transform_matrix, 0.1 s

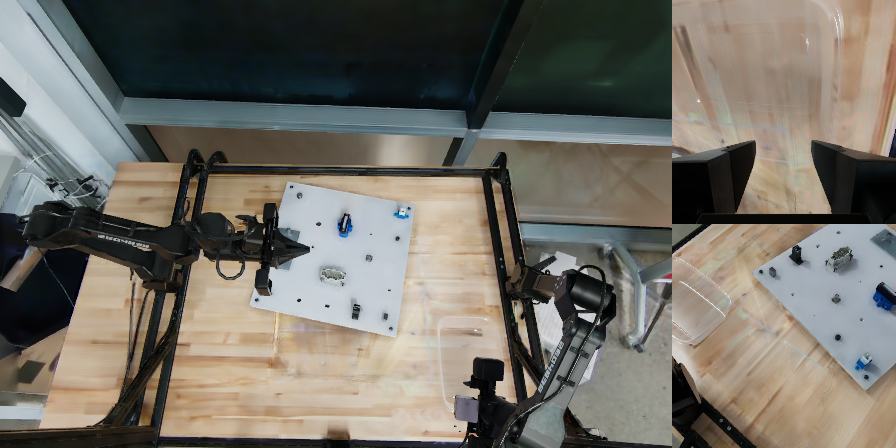R 182 264 95, 23 -32 -92, 9 95 -30, 43. Camera 473 314 1055, 1 -43 -90, -100 -3 0
matrix: -0.969 0.092 0.228 0.182 0.015 0.948 -0.318 0.264 -0.246 -0.304 -0.920 0.095; gripper: 0.043

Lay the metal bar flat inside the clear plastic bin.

matrix: -0.955 0.104 0.279 0.195 0.018 0.956 -0.294 0.248 -0.297 -0.276 -0.914 0.096; gripper: 0.044
